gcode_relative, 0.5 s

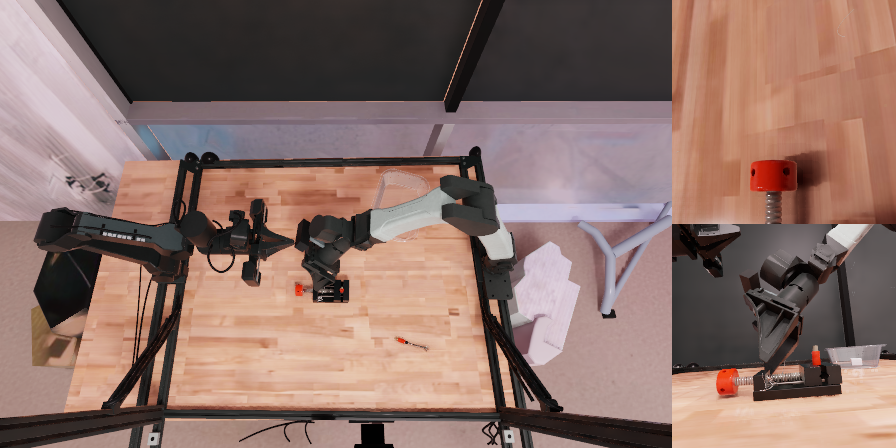R 488 50 40, 62 37 -70, -3 -87 -49, 40. Camera 447 319 1068, -1 -39 -92, -100 0 0

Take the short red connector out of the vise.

G91 G1 X-66.7 Y0.1 Z21.9 A-12.9 B-10.5 C2.6 S33.4
